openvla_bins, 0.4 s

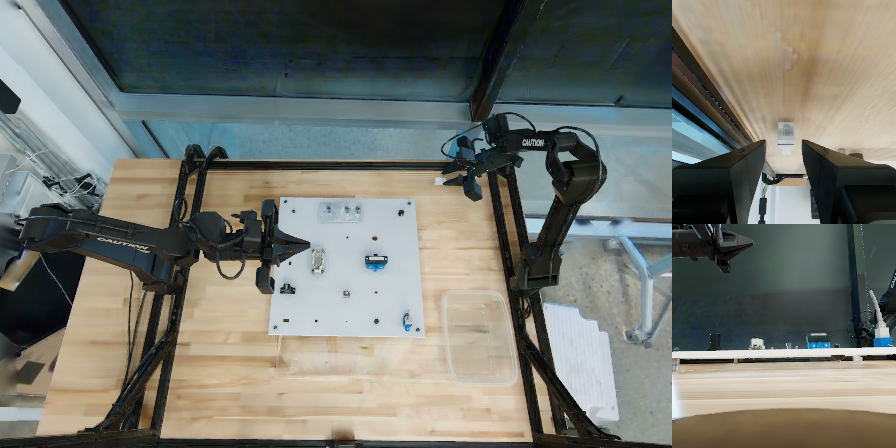R 322 -134 1171, -71 29 64, -1 91 -42, 32. Camera 1031, 0 -43 -91

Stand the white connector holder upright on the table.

123 130 133 128 128 128 102
